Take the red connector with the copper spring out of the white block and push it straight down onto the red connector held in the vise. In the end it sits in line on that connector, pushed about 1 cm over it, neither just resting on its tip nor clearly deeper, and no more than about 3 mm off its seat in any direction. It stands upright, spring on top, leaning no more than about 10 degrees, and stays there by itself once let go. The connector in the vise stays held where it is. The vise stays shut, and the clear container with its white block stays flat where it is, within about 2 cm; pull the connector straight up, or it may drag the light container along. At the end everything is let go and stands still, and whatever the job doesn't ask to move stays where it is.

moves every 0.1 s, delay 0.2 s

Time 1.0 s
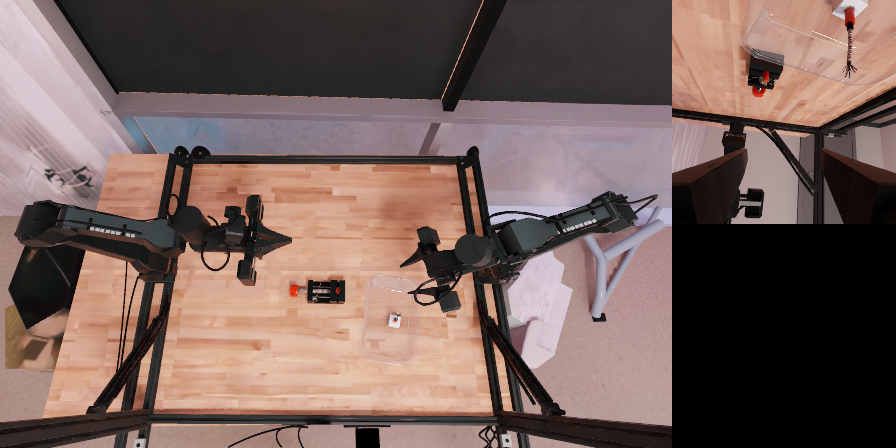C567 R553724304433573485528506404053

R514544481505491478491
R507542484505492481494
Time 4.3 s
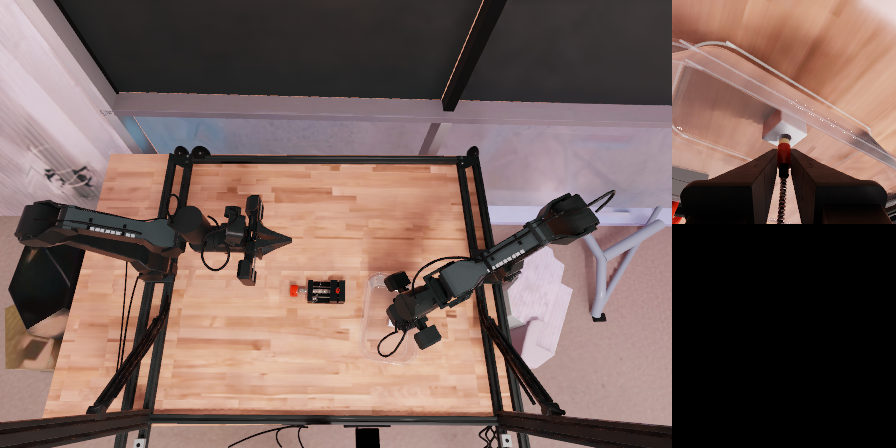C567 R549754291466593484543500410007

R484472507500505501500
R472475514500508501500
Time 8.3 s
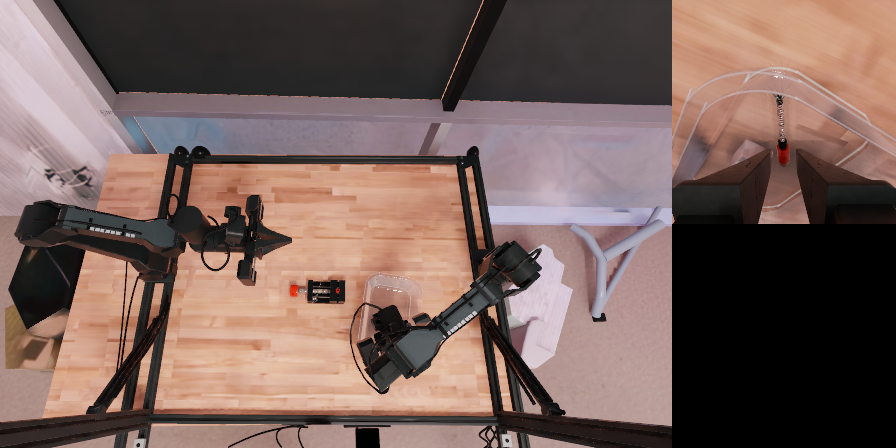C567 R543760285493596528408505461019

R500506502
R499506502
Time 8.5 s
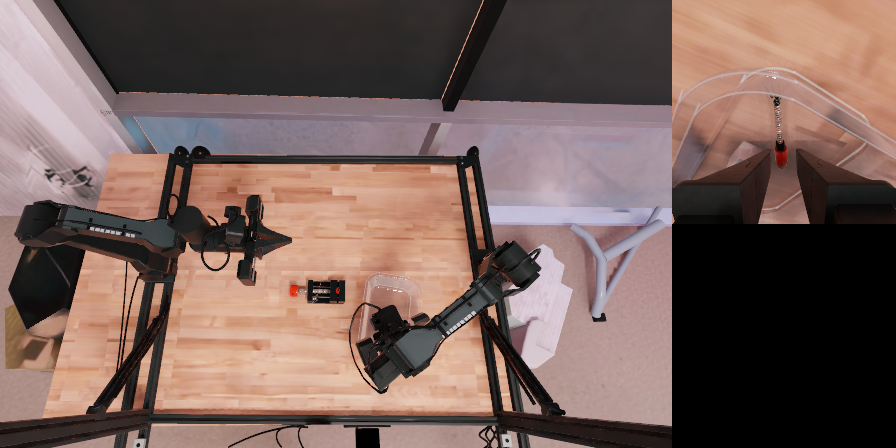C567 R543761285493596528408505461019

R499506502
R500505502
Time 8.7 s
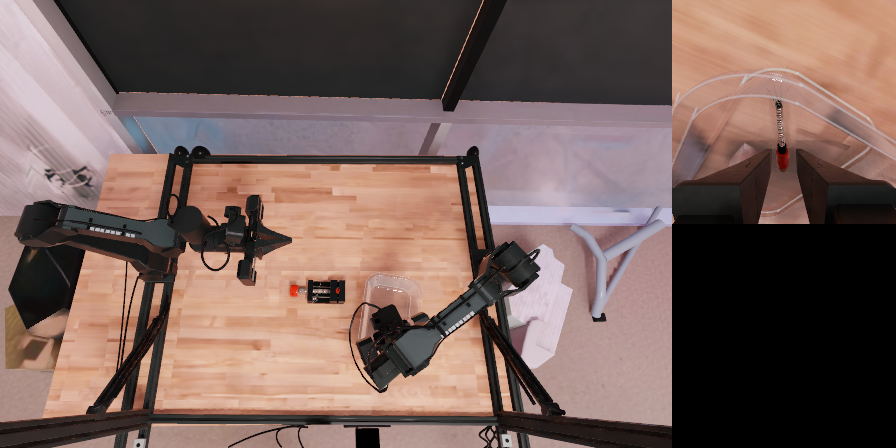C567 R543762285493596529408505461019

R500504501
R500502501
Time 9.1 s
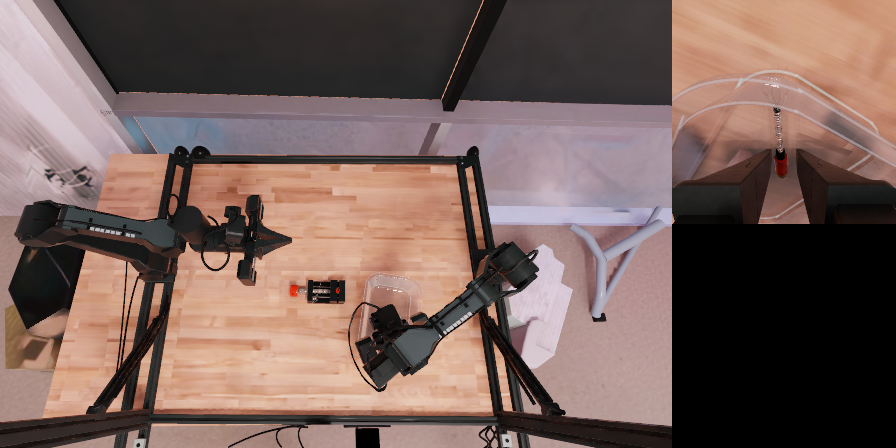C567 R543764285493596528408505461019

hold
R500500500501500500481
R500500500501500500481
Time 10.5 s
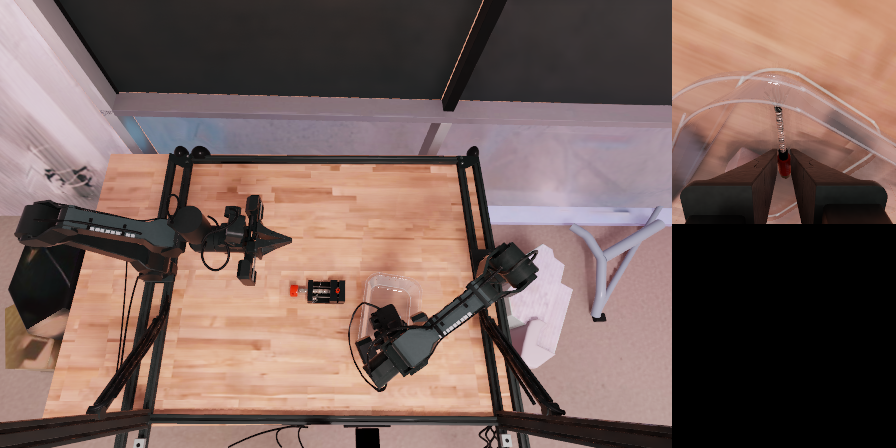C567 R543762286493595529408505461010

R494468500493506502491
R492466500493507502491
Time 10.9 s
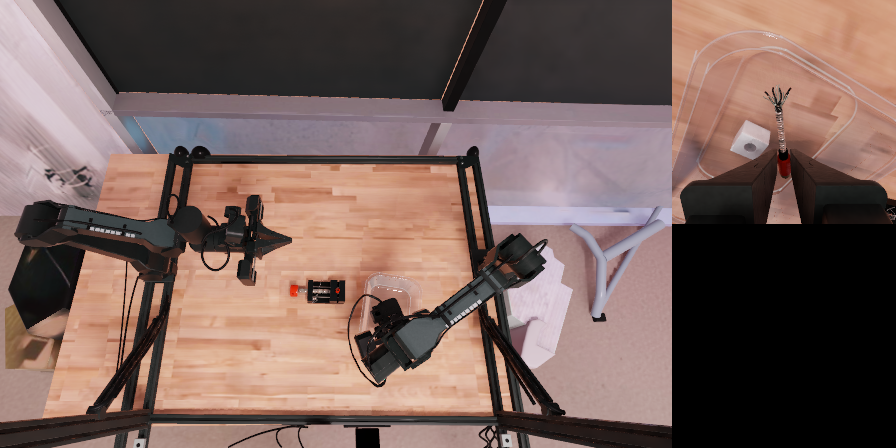C567 R541750286493597522405501467010

R487484502496504501491
R490489501497503501491
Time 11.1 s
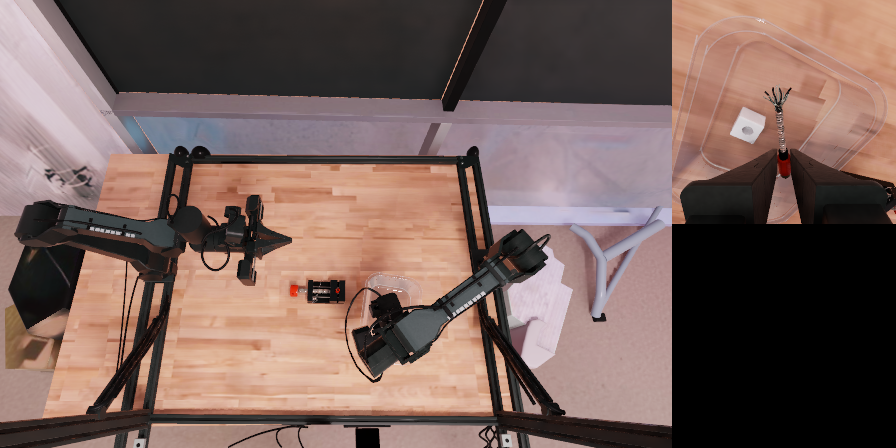C567 R539745286494598519404500472010

R496495500
R499498500
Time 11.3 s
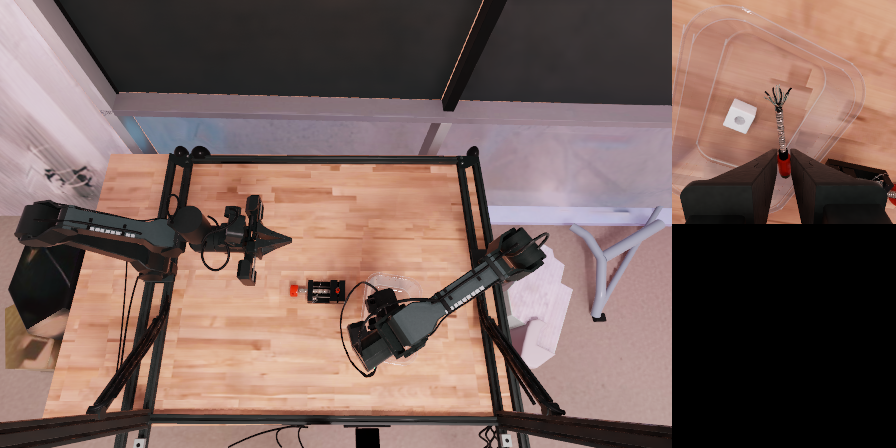C567 R536743287493598517403498474010

hold
hold
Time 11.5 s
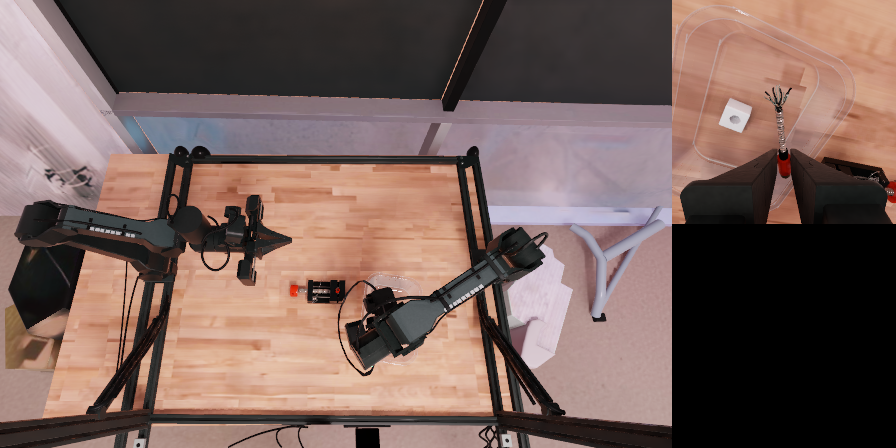C567 R536743287493598517403497474010

hold
R496498501496502501491
R493496503491504501491
R489494506485508502491
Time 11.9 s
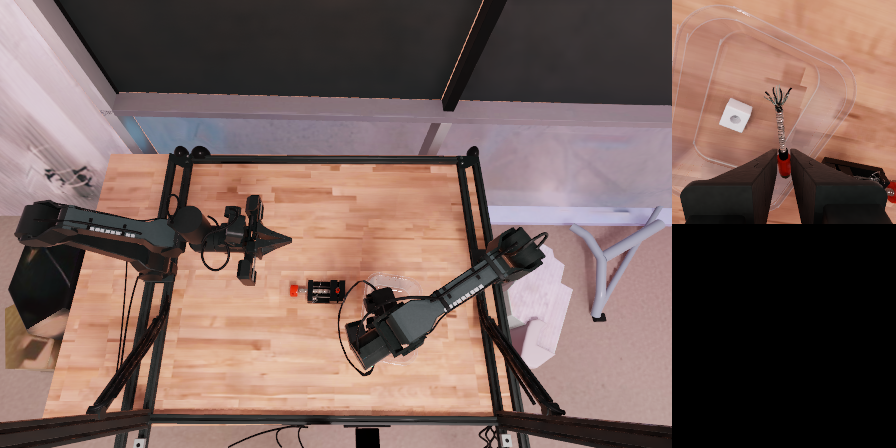C567 R536743287493599515403498475010

R485492508480510504491
R483490511476512505491
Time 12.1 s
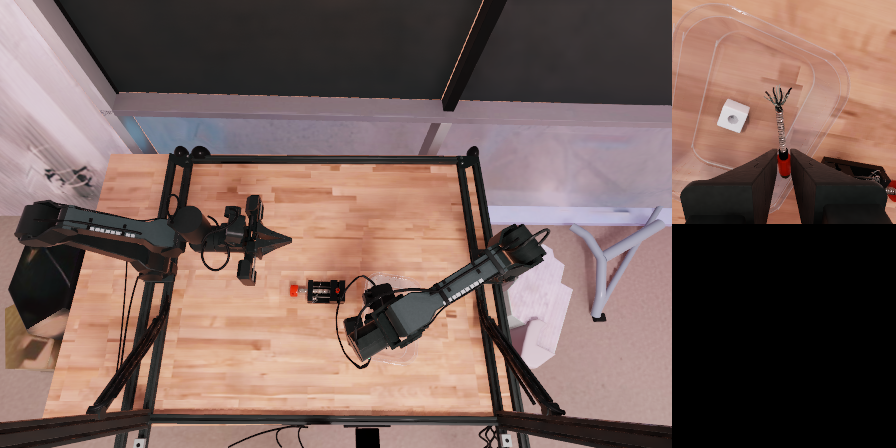C567 R534742288493600506402494480010

R481489513474513506491
R481489514472514505491
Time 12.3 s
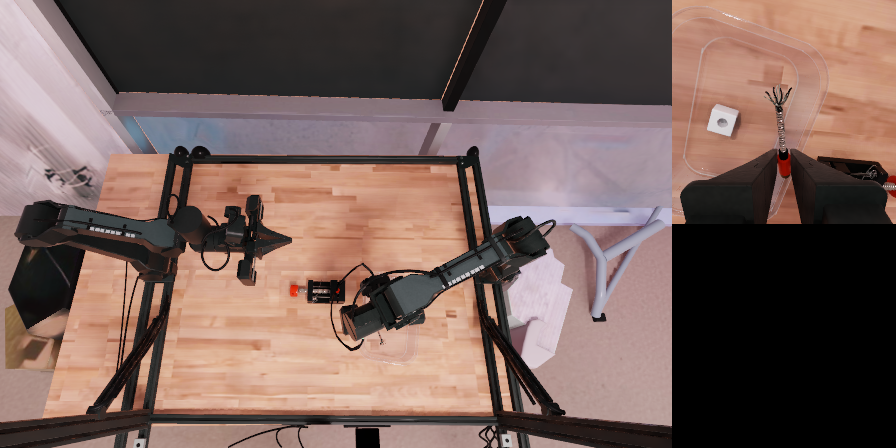C567 R530740290488599491401488490010

R481490515472514505491
R482491515472514505491
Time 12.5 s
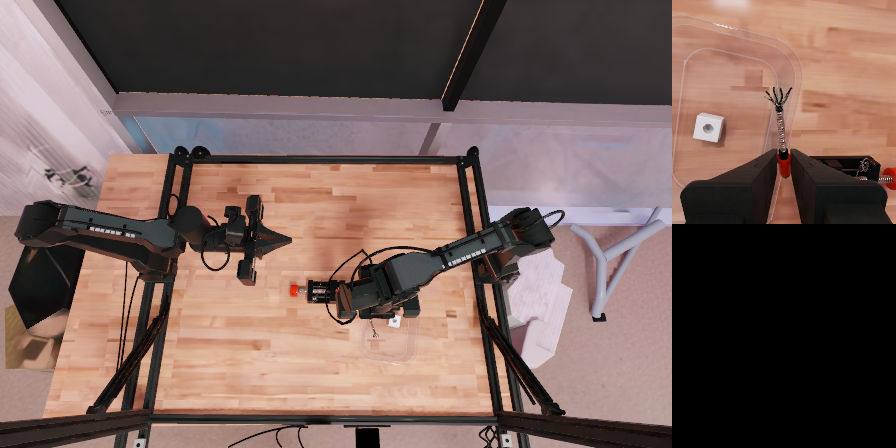C567 R526737294481594470402482506010

R482491515473514505491
R482493516473514506491
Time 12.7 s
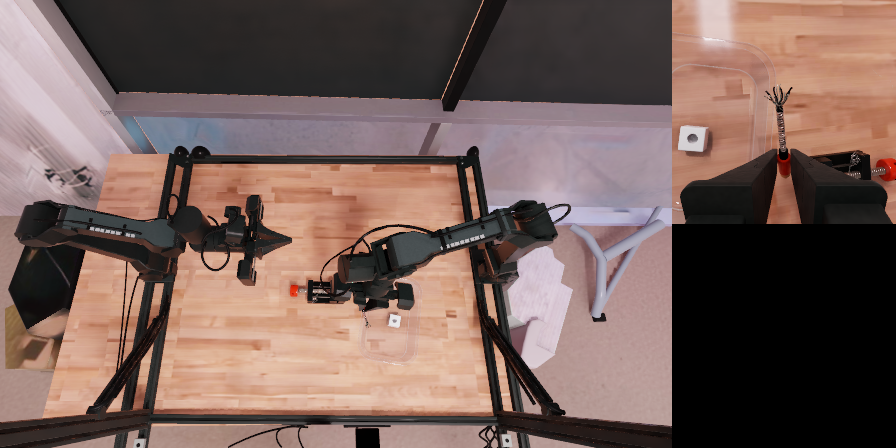C567 R523736296475588459403480516010

R482494518473515506491
R482498519472514505491
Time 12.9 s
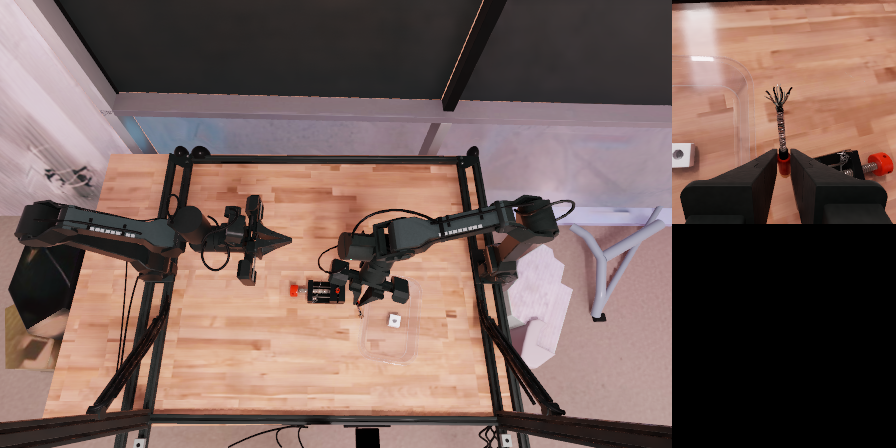C567 R519734300467578447407480530010

R482500519472514505491
R486506516475513505491
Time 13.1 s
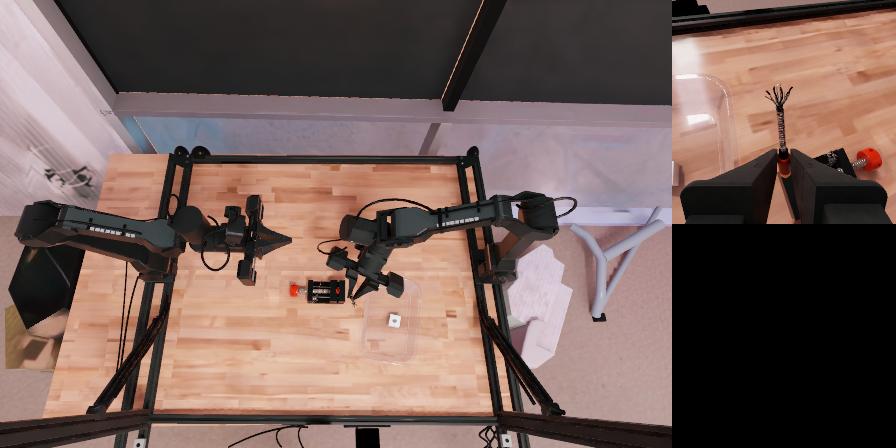C567 R515733304457565437412483543010

R489510514477512504491
R493512509481509503491
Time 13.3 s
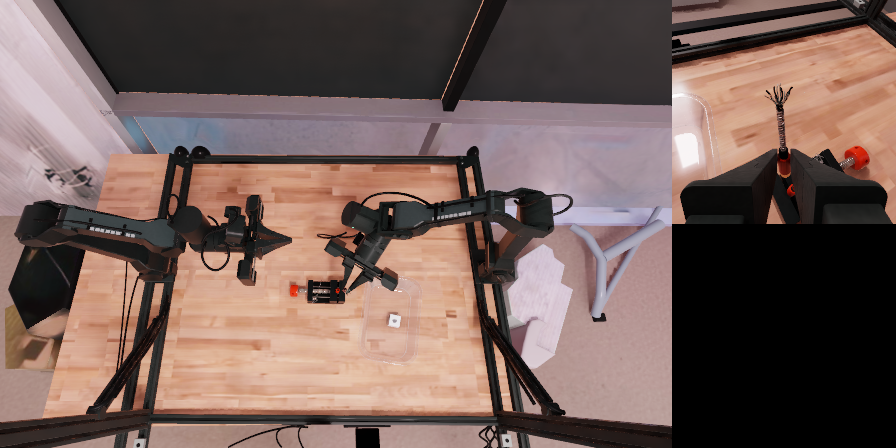C567 R512735308446548431418490557010

R496512506484507502491
R498509503489505502491
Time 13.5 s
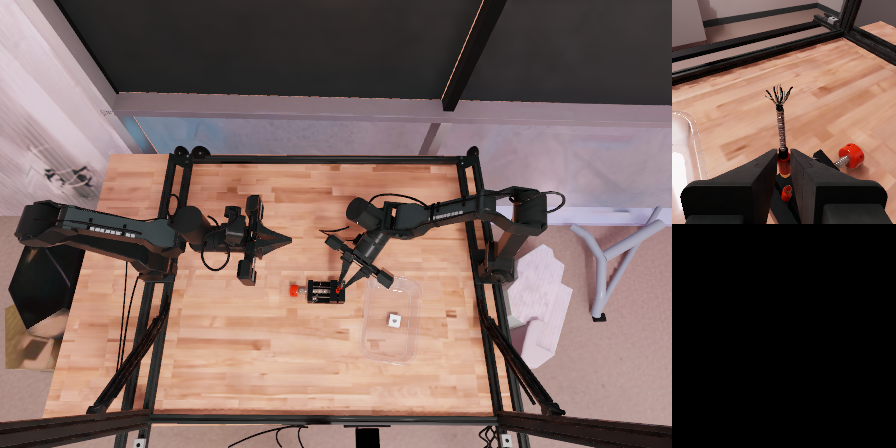C567 R510736310441539429422495562010

R499506503492504501491
R500503501496502500491
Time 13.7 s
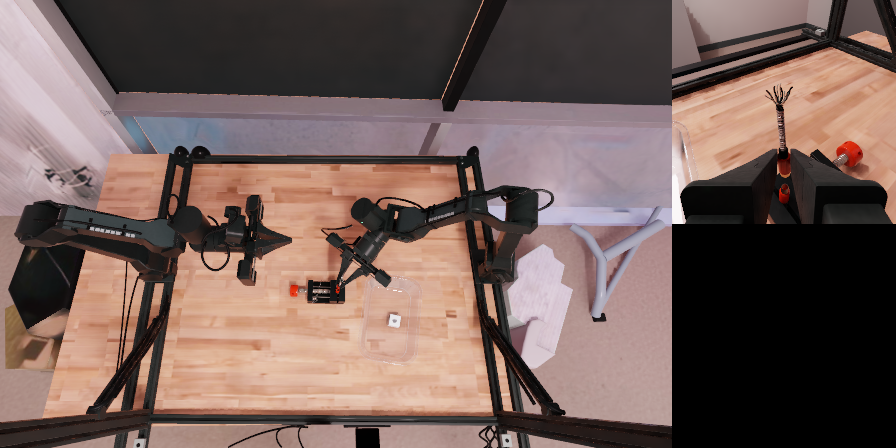C567 R510738310437531429425499566010

hold
hold
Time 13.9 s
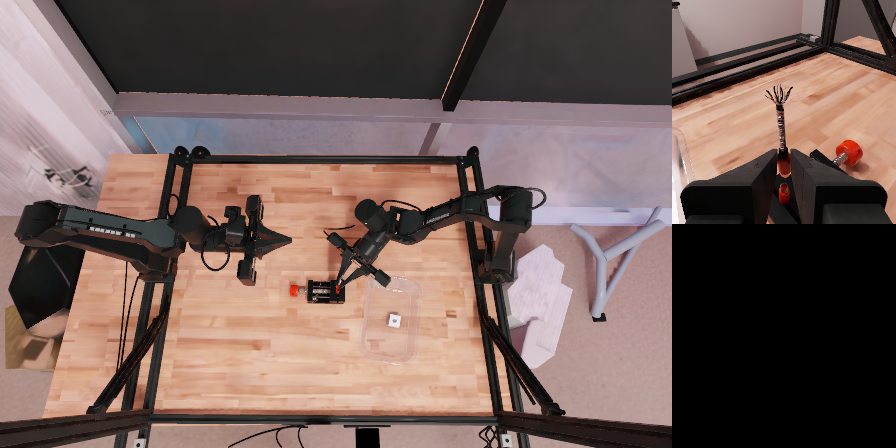C567 R510739311436529429426500567010

hold
R500503500500500499491
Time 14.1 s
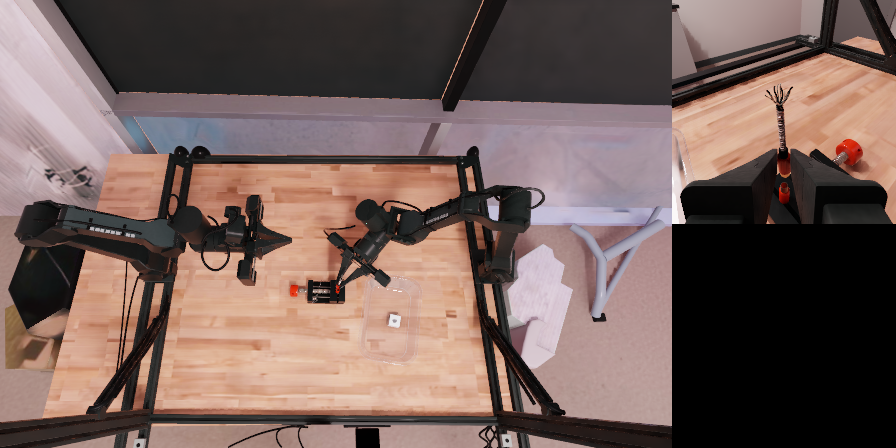C567 R510739311436529429426500567010

R500505500500500497491
R500506500499500496491
R499504500
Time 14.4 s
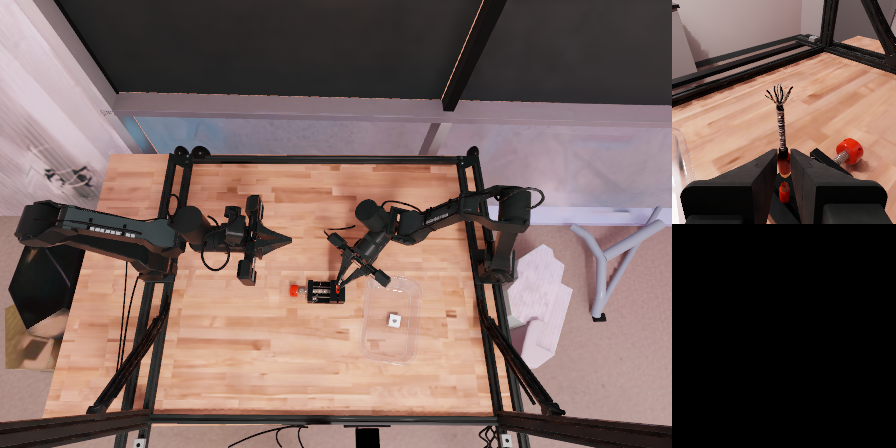C567 R510740311437530429425502567010

R499504500
R500503500
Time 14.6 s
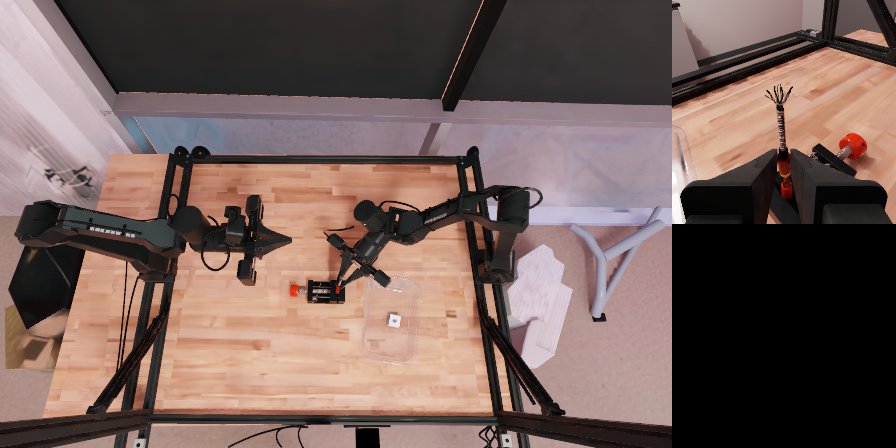C567 R510741310438531428425504567010

R500503500
R500504500
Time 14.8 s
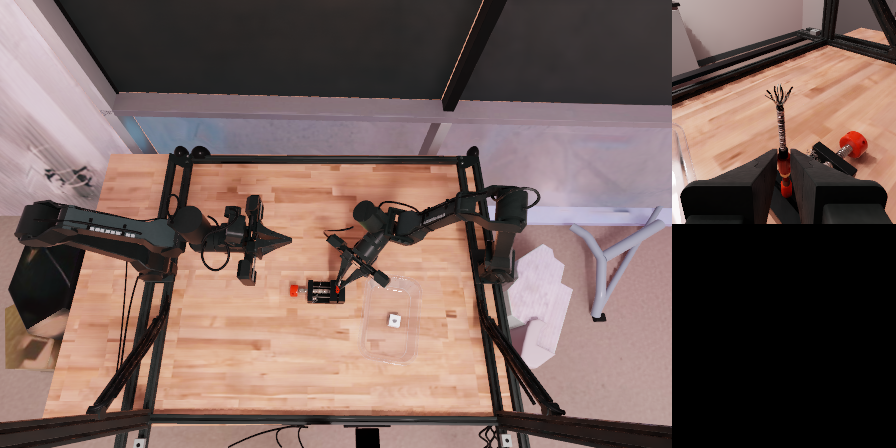C567 R510741311438531428425503567010

R500504500
R500506500
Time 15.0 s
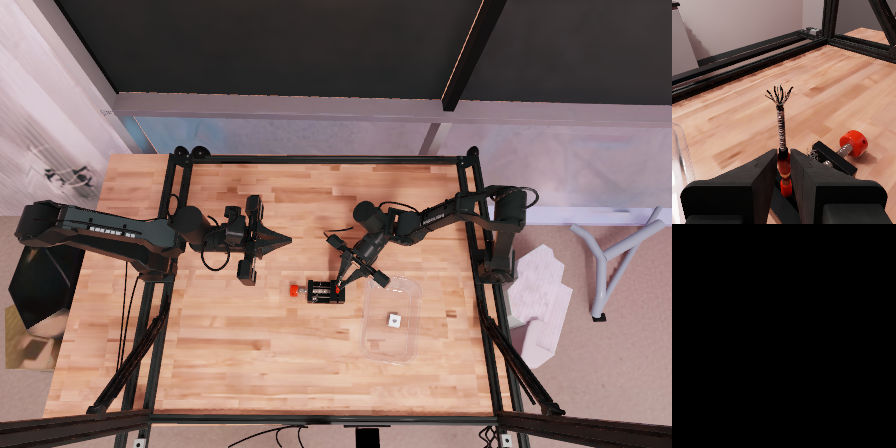C567 R510742311437531428425503567010

R500507500
R500500500
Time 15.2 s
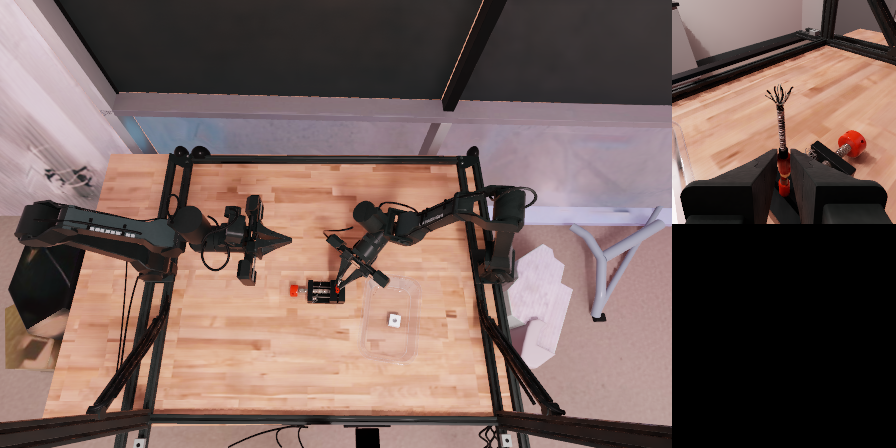C567 R509742311437530428425502566010

R500500500500500500491
hold
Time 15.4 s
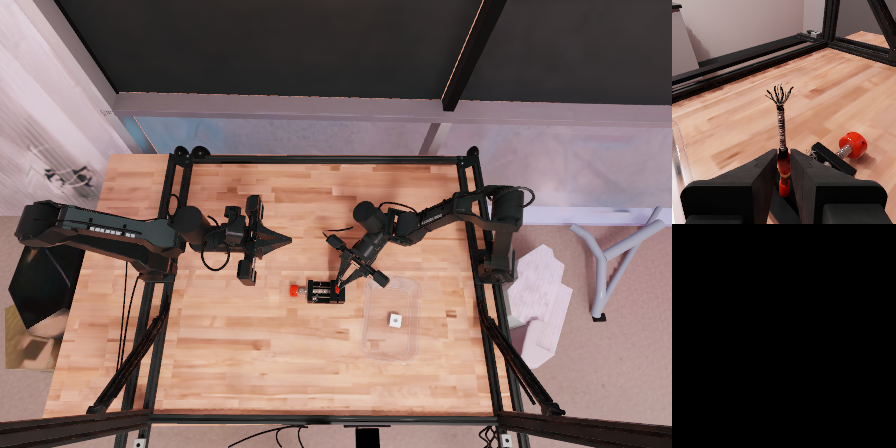C567 R510742311438530428425503566010

hold
hold
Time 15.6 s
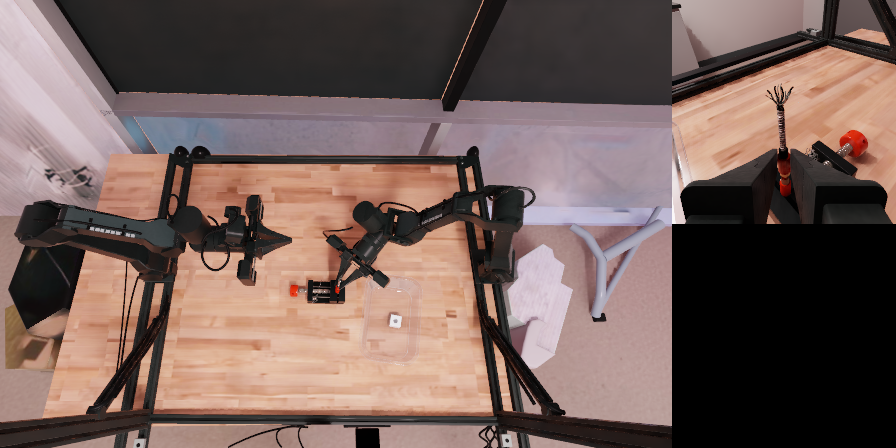C567 R510742311437530428425503566010

hold
R500499500500498499491
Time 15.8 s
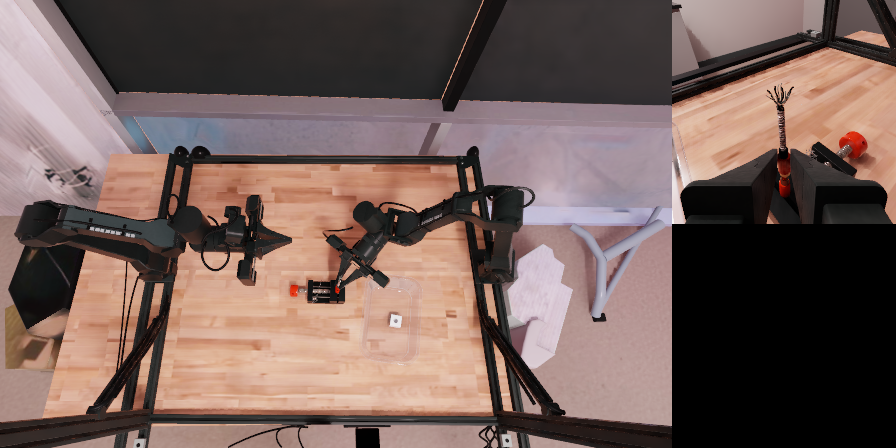C567 R510742311437530428425503566010

R501496500500495498491
R501494500501492498491
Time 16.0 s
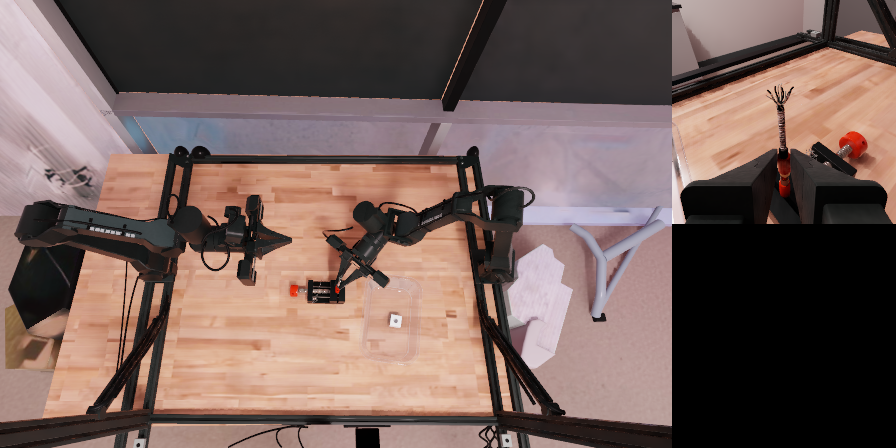C567 R510742311438530428425503566010

R501494500500490499491
R500495500500488501491
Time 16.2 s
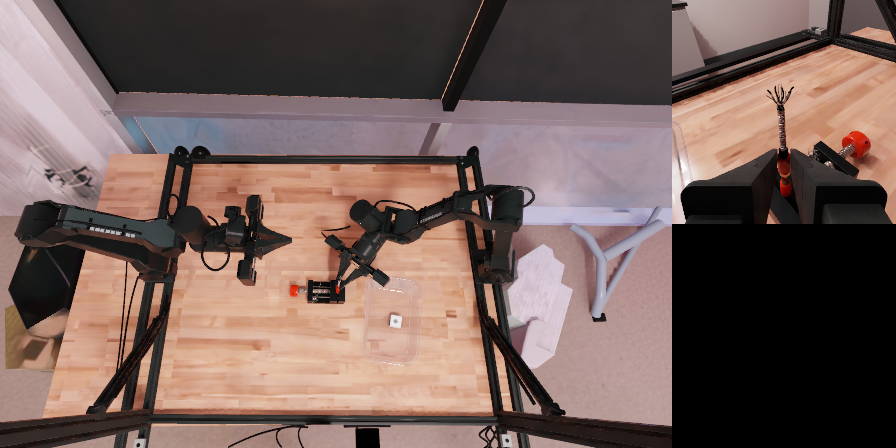C567 R510741310442532425422505562010

R500497500500488501491
R500499499500489500491
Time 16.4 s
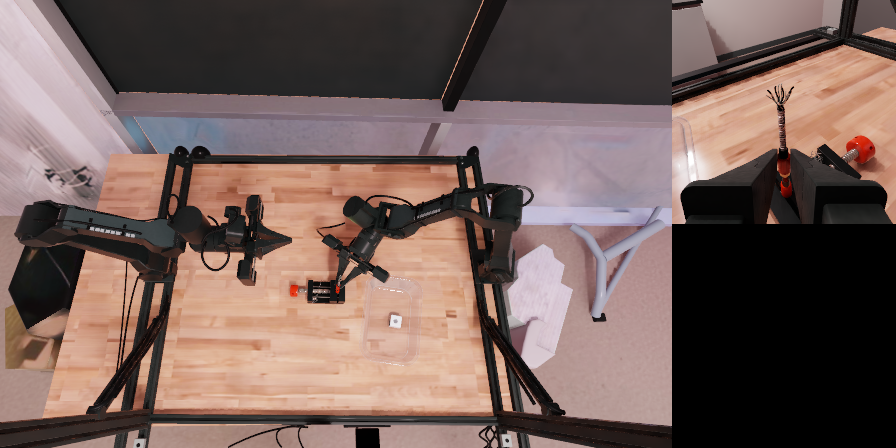C567 R510741310449532420417505555010

R500500499500490500491
R500501500500495500491
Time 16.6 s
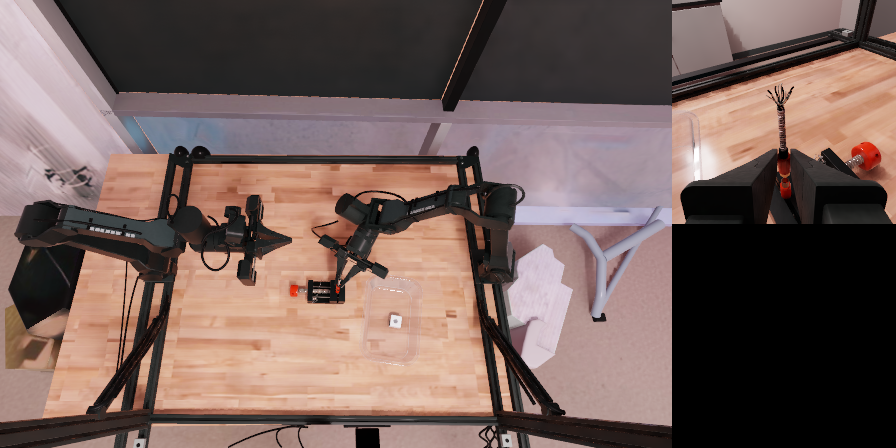C567 R510740310455532416413504548010

R500502500
R500502500
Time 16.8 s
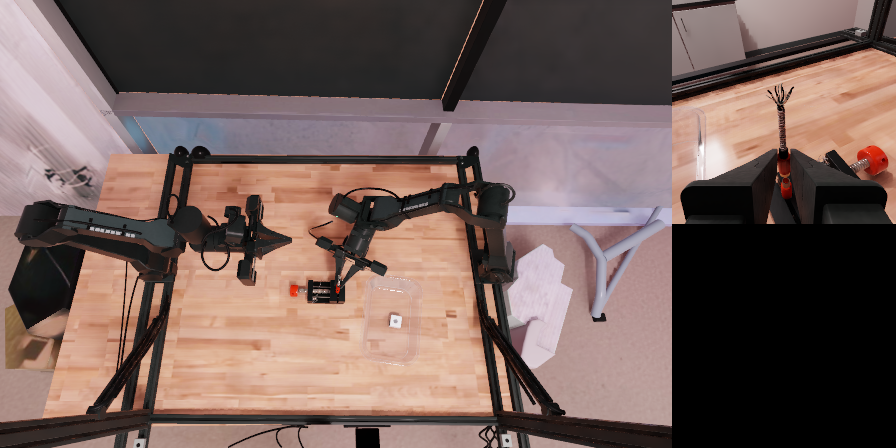C567 R510741310459532414410503544010

hold
hold
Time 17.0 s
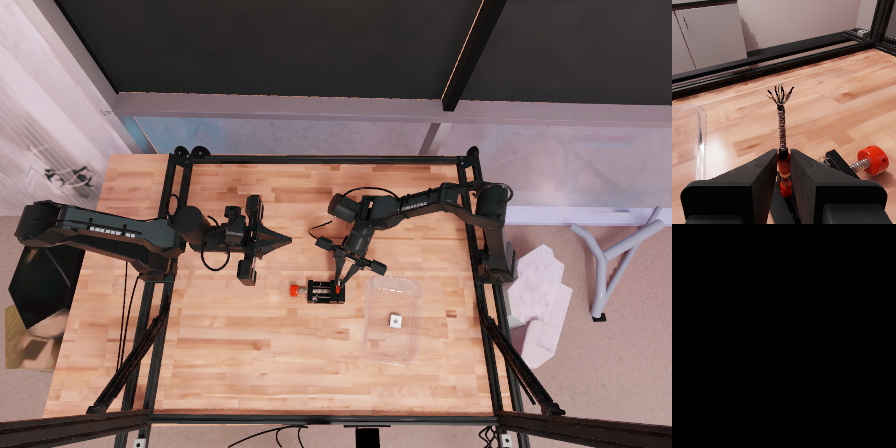C567 R510741310459532415411505545010

hold
hold
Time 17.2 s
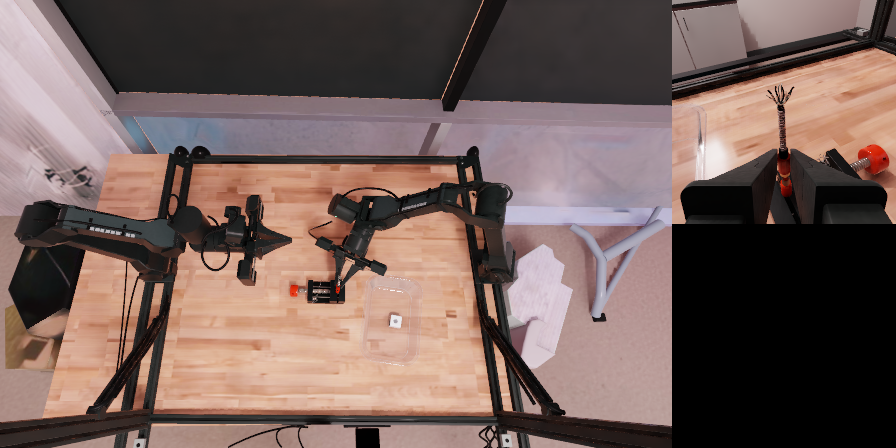C567 R510741310459532415411505545010

hold
R500501500
R500502500
R500504499
R500504500
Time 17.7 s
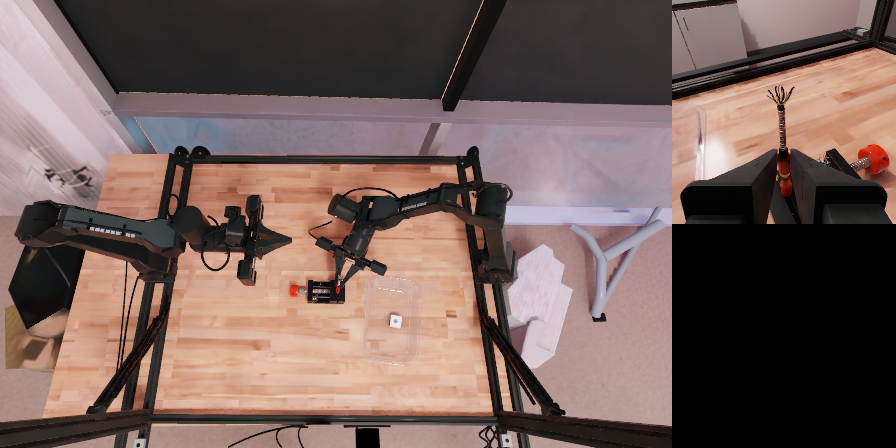C567 R510742310459532415411505545010

R500505500
R500505500
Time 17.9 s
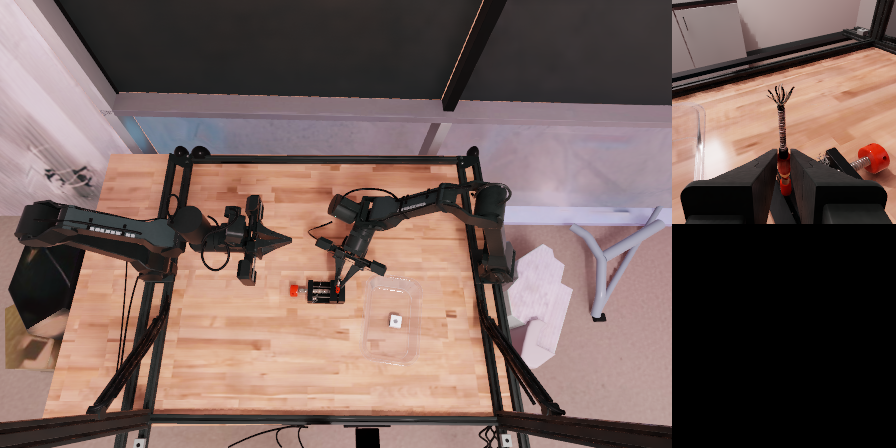C567 R510742310459532415411504545010

R500506499
R500506500
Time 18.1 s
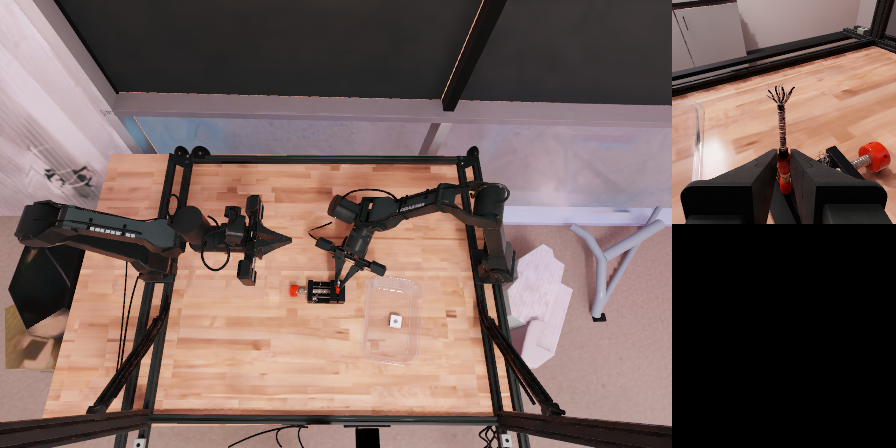C567 R510743310459532415411504545010

R500505500
R500505500
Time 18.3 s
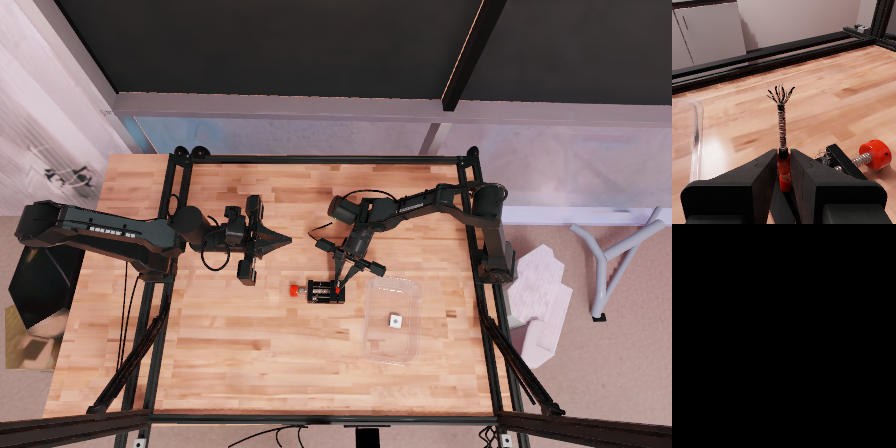C567 R510744310459531414411504545010

R500506500
R501505500
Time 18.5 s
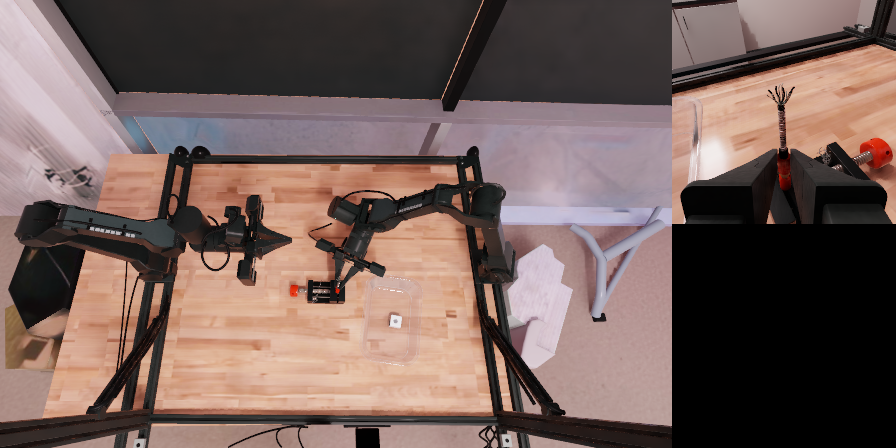C567 R510745310459532414411504545010

R501505500
R500500500
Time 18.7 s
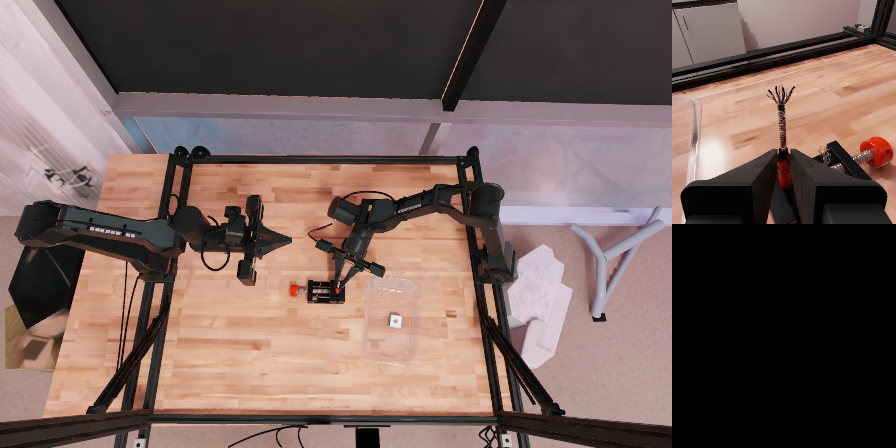C567 R510745310459531414410504544010

R500500500500500500491
hold
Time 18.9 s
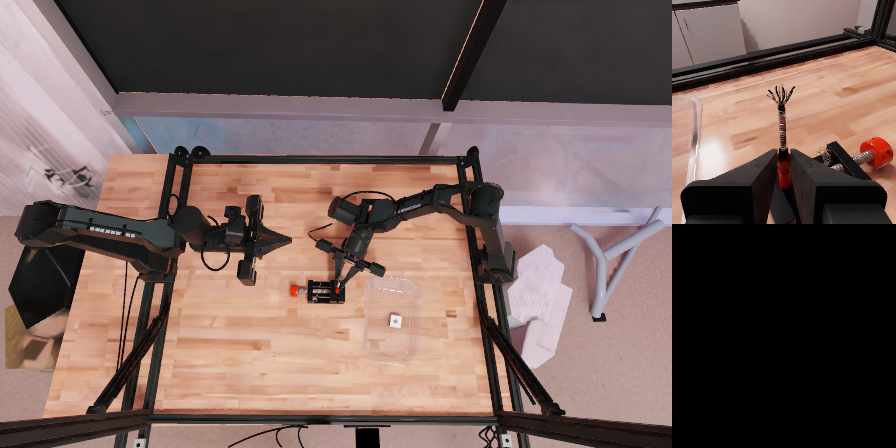C567 R510745310459530414410504544010

hold
hold
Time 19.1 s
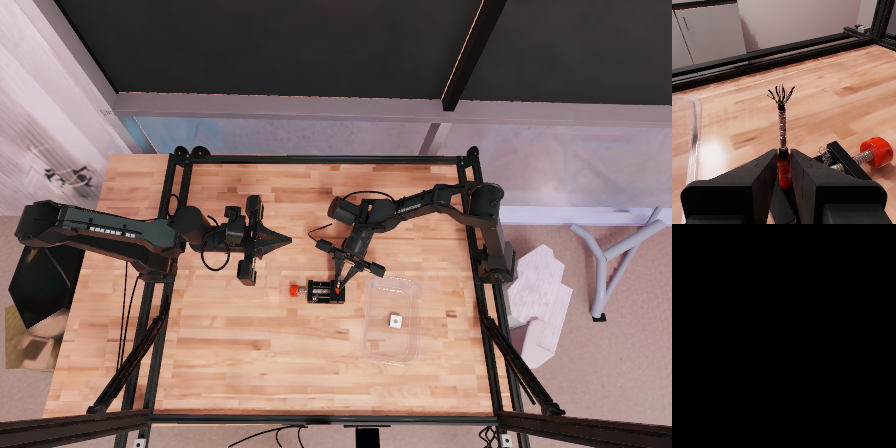C567 R510745310459531414410504544010

hold
R500502500500500499523
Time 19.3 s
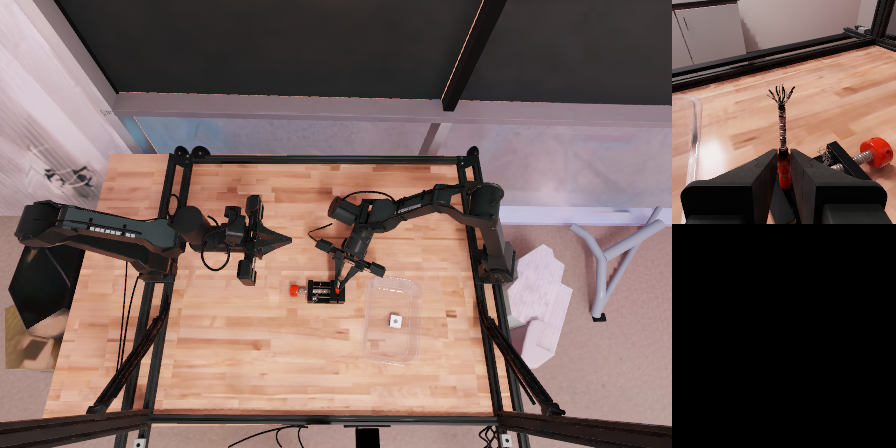C567 R510745310459531414410504544010

R500502500500500499523
R500501500500500500518
hold
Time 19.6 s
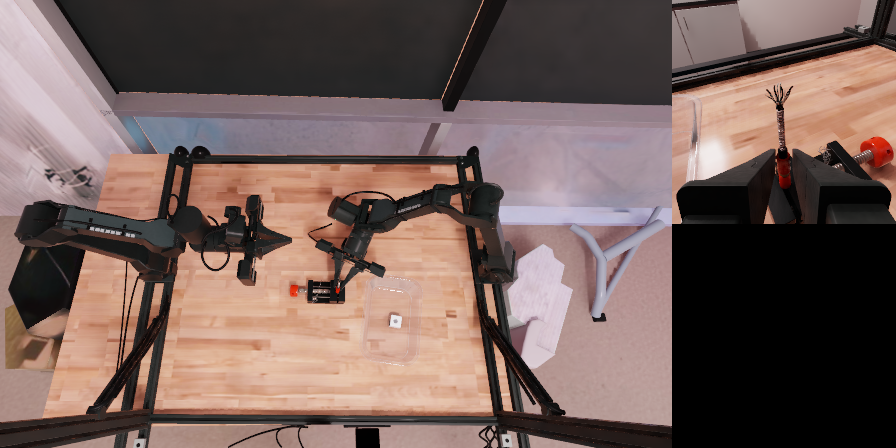C567 R510746310459531414411505545030

hold
hold
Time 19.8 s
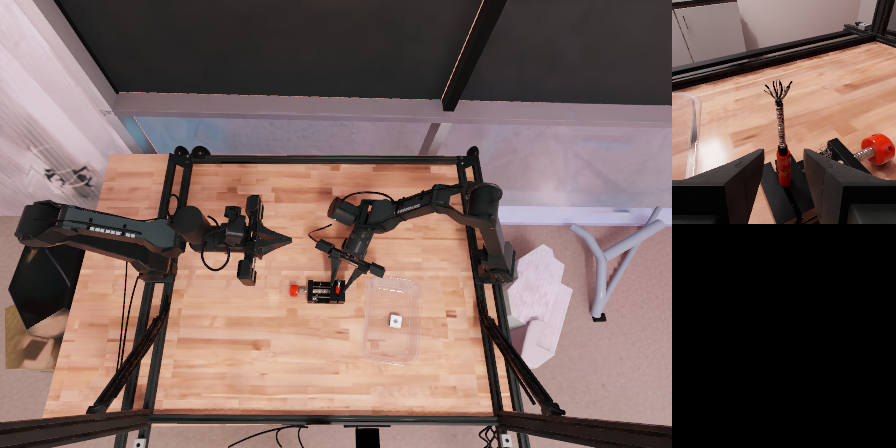C567 R510746310459531414411504545031

hold
R503495507500500500509
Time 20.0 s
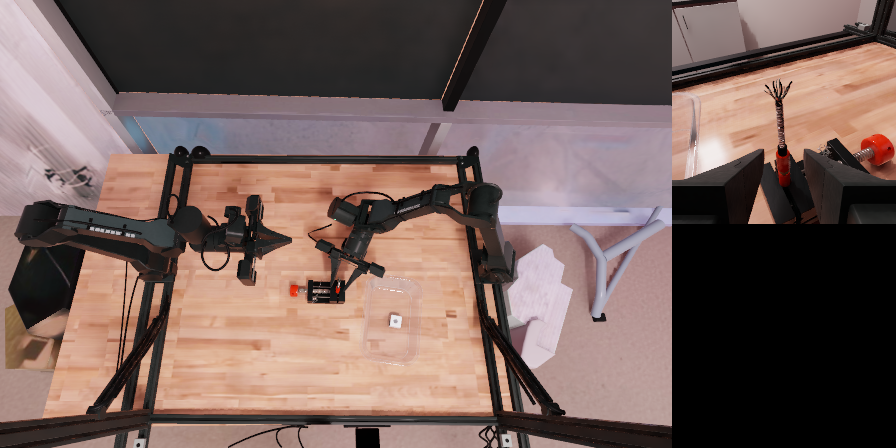C567 R510746310459531414411504544031

R506491513500500500509
R508481521500500500505
R511474524
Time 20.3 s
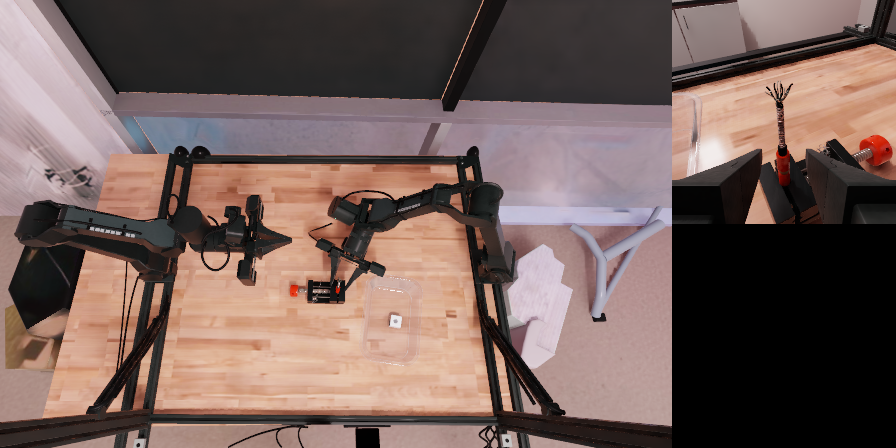C567 R511744312459531414411504544039

R509467523
R509466518
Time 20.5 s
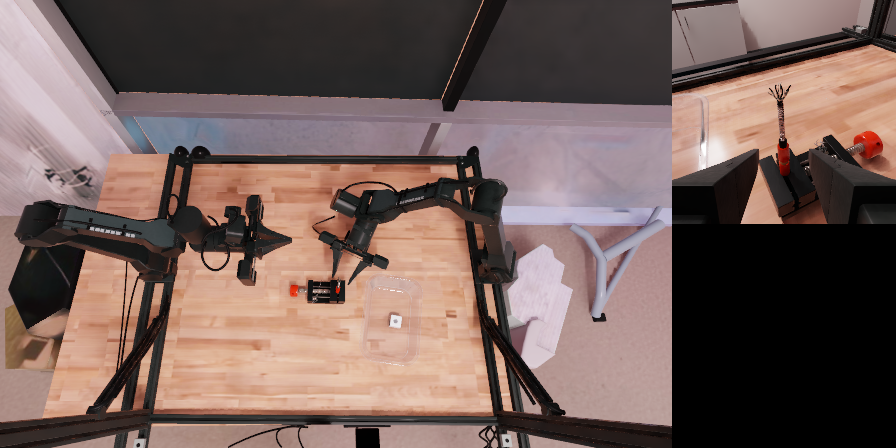C567 R513739317459531414410505544039

R504479510
R501492503
